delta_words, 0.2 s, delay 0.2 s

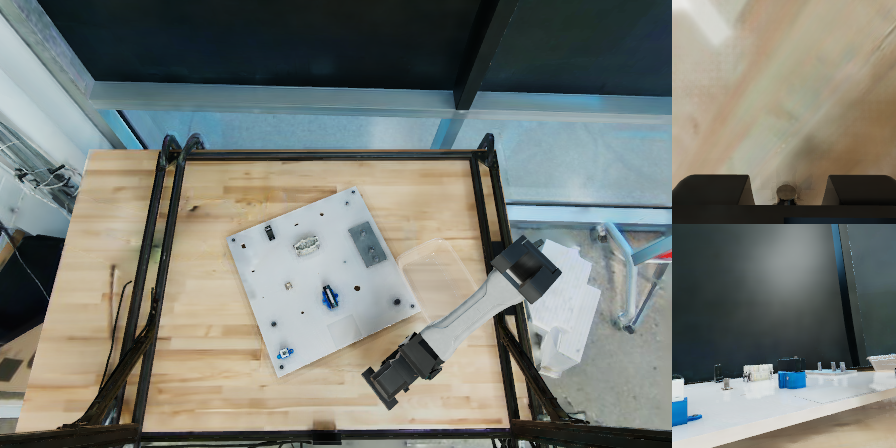R 206 1046 109, 1 100 -2, -62 2 78, 13. Camera 1059, 1 92 40, 100 -1 0

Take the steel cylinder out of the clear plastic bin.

R left 6 up 8 near 1 tipaway 5 tipright 4 open 20
